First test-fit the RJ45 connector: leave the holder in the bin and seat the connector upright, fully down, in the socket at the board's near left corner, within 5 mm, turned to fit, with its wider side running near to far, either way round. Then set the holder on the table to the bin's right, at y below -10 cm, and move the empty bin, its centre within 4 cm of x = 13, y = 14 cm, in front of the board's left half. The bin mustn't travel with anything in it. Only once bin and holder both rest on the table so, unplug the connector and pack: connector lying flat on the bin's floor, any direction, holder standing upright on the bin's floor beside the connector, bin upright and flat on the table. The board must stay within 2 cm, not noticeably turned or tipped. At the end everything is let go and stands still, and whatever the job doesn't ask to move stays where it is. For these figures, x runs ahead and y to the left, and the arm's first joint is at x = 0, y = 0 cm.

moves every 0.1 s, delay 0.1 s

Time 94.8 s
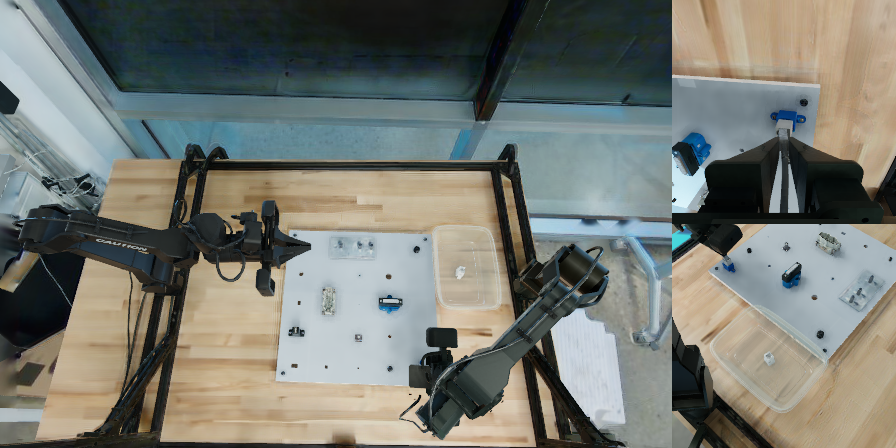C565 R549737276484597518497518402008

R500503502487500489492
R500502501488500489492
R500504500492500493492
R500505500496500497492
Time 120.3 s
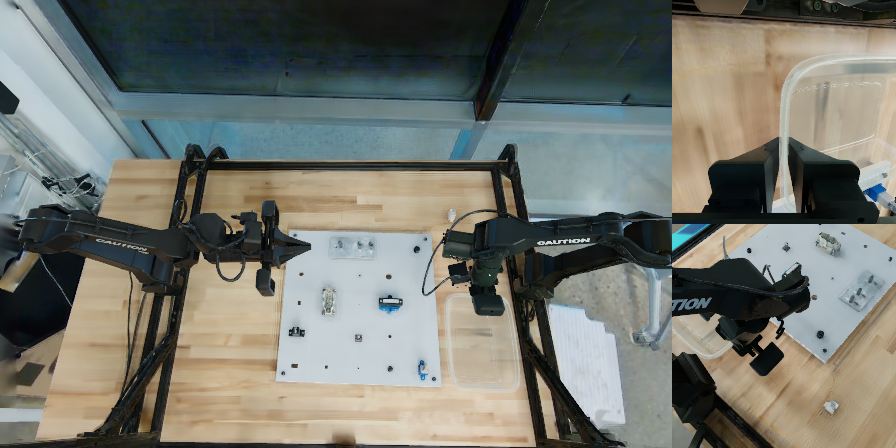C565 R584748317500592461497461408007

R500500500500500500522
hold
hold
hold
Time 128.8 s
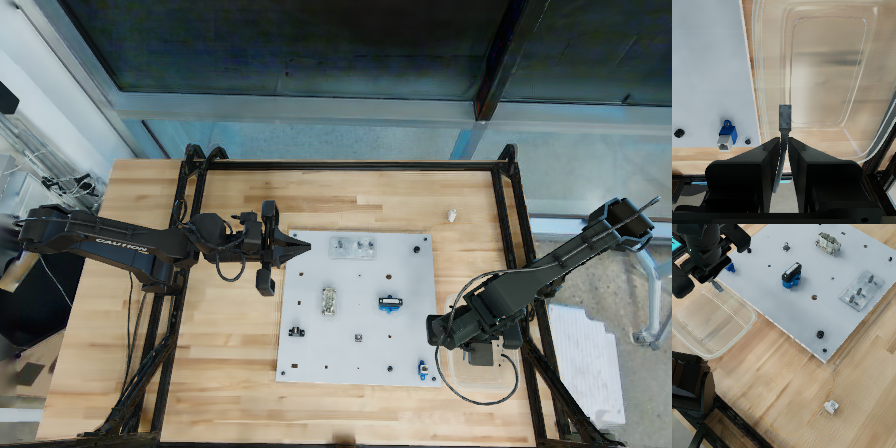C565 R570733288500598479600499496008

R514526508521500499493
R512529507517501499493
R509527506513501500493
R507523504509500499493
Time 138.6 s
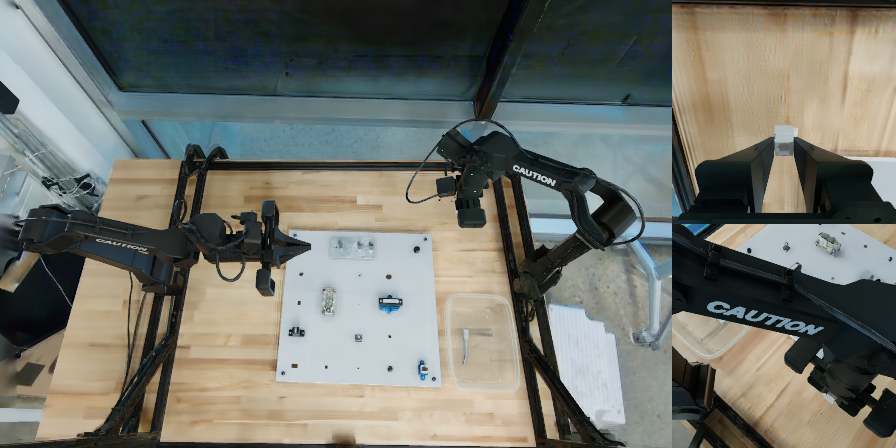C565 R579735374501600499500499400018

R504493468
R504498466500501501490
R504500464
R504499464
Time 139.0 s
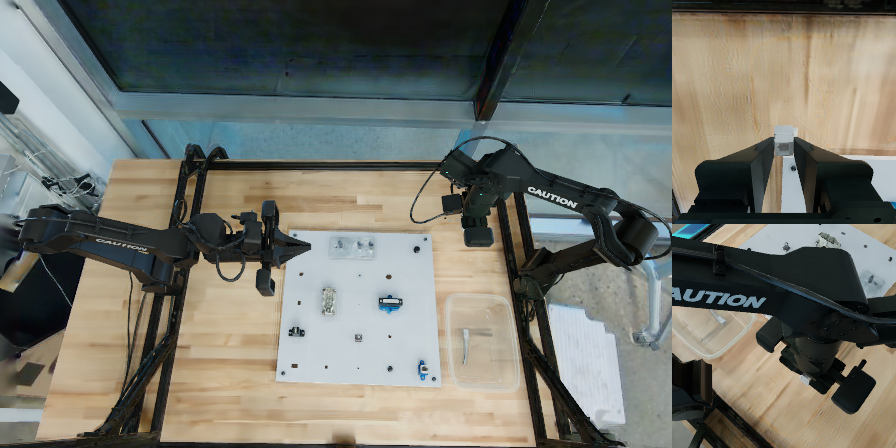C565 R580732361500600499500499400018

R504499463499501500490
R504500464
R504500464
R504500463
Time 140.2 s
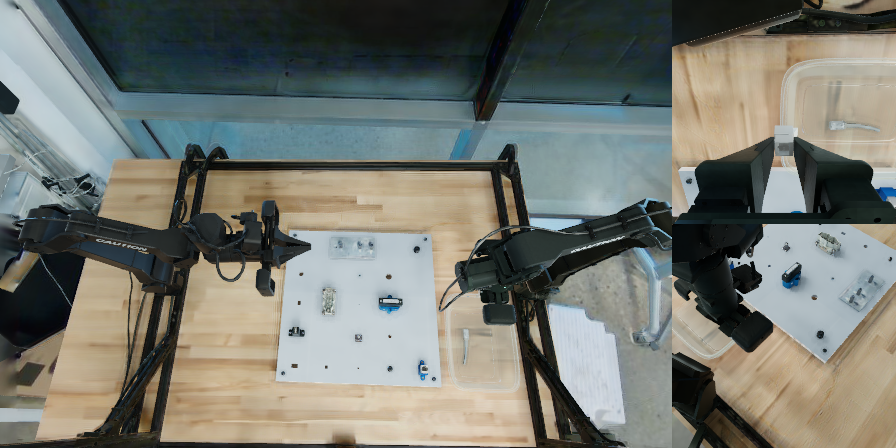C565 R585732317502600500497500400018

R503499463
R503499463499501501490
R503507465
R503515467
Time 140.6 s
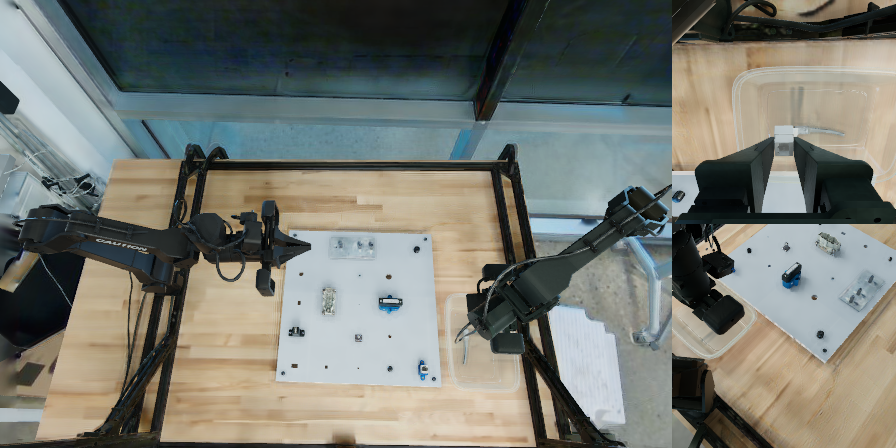C565 R587732303501600500497500400018

R502514476
R501518487
R500523495
R500524498
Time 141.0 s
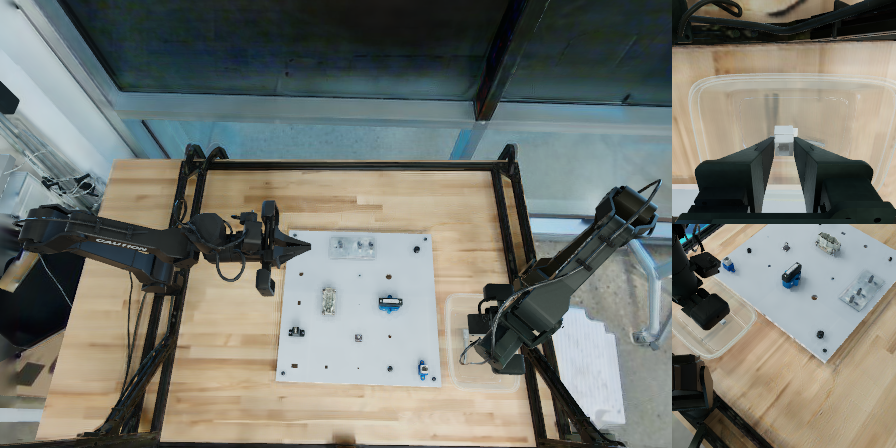C565 R588739295501600500497500400018

R499516499
R499512499
R500511499
R500510499
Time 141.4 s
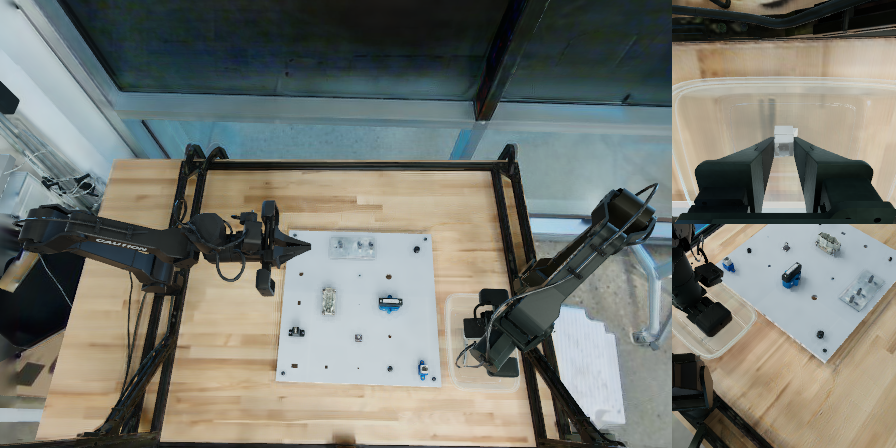C565 R588746294501600500497500400018

R499508500
R499507500
R500504500
R500504500
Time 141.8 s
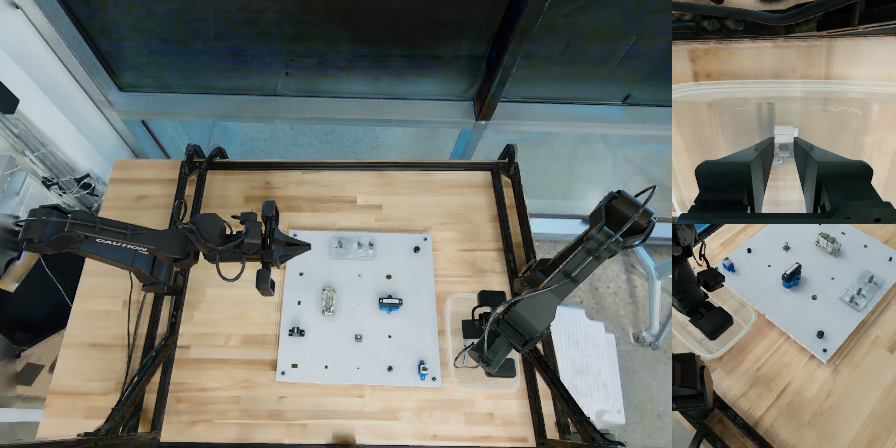C565 R588749294501600500496500400018

R499505500
R499506500
R499505499
R500502499
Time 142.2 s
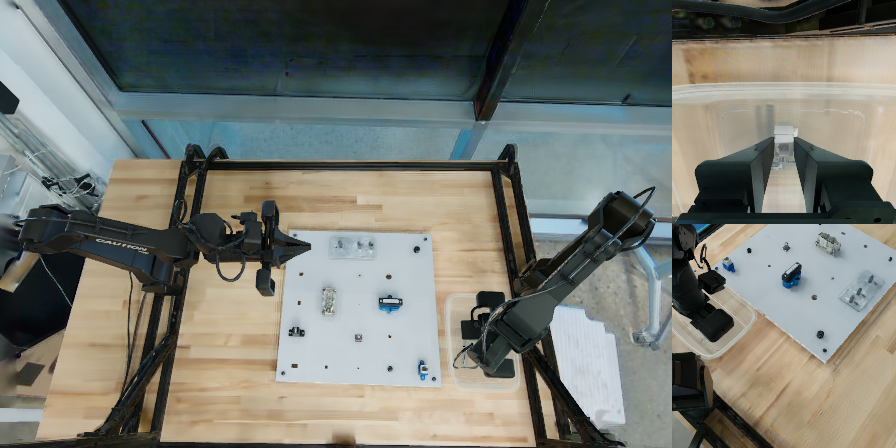C565 R588751294501600500496500400018

hold
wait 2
R499501500500501500515
R499501500500501500515
R500500500500500500513
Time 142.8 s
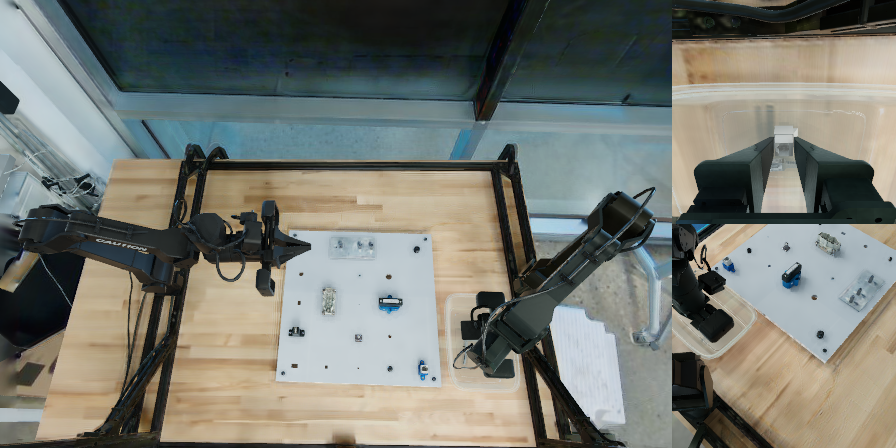C565 R588752294501600500496500400025

hold
hold
hold
hold
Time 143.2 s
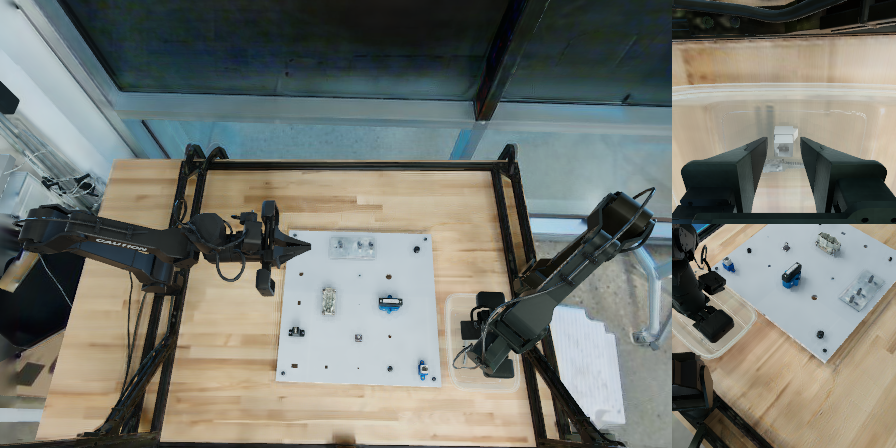C565 R588752294501600500496501400032

R500489500
R500478500
R500464500
R500457500
R491456494500500500518
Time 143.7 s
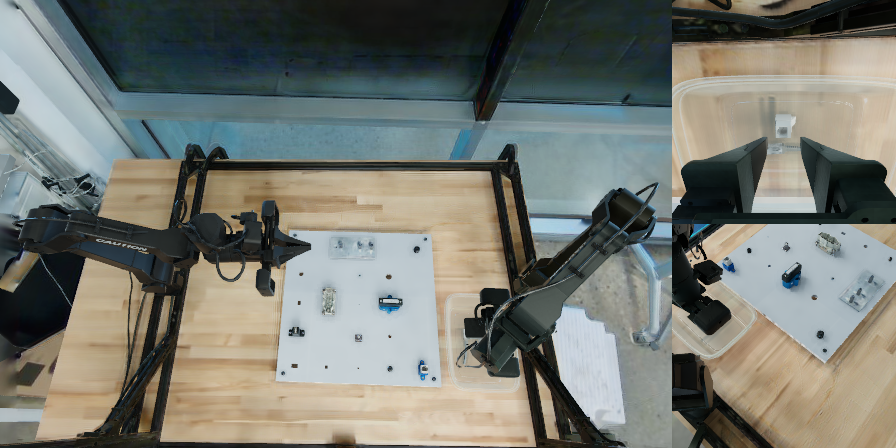C565 R587742294501600500496500400032

R483459489500499500518
R479471486500499501510
R481483487
R484491489
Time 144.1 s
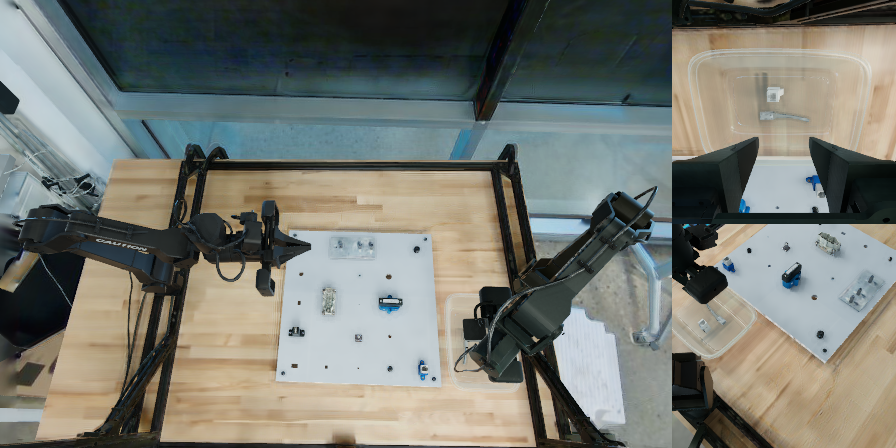C565 R581728290500600500497500400049

R487492492
R490494494
R494496496
R495497497
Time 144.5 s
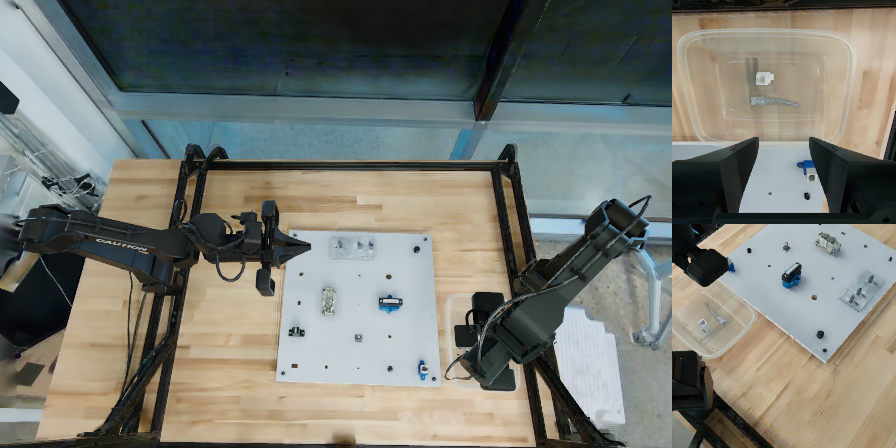C565 R576725287500600500497500400049

R495497497
R495497497
R495497497
R495497497
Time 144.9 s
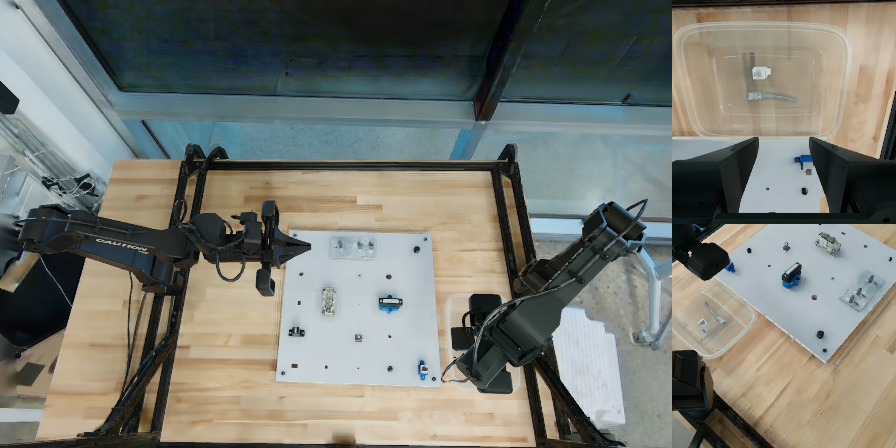C565 R574724285500600500497500400049

R495497497
R497498498
hold
hold
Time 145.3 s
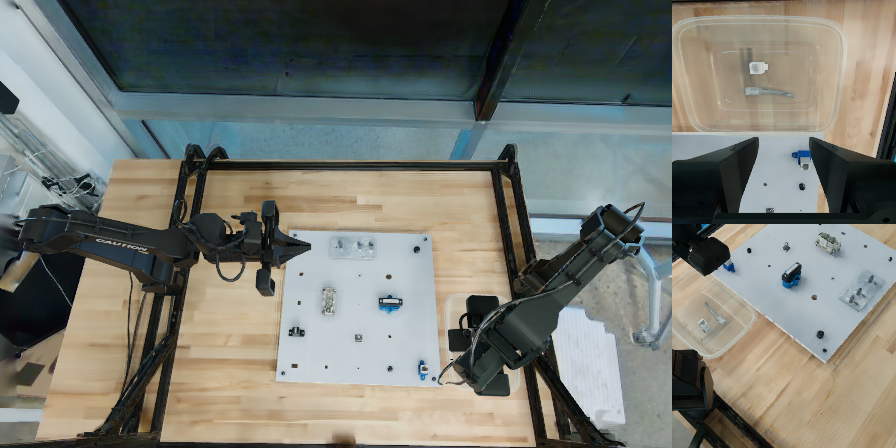C565 R573723285500600500497500400049

hold
hold
hold
hold
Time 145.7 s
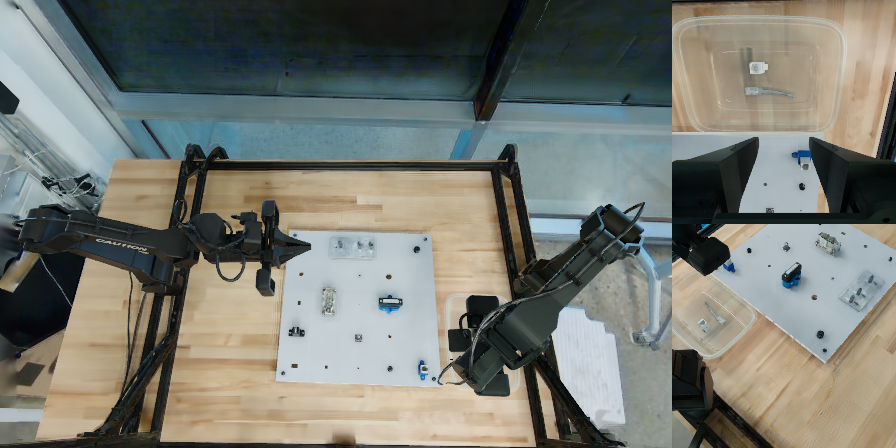C565 R573723285500600500497500400049

hold
hold
hold
hold
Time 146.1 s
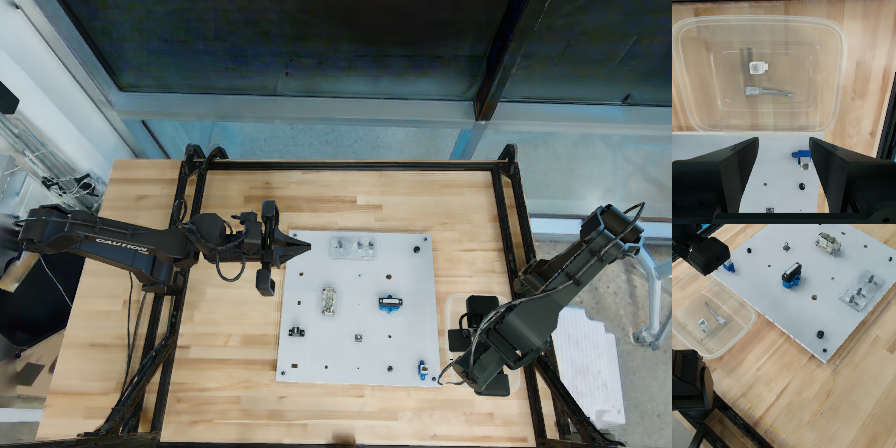C565 R572723285500600500497500400049

hold
hold
hold
hold
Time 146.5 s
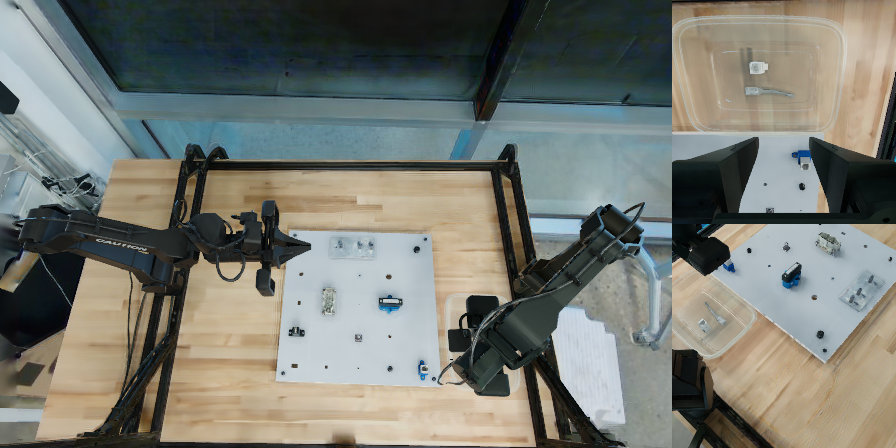C565 R572723285500600500497500400049

done
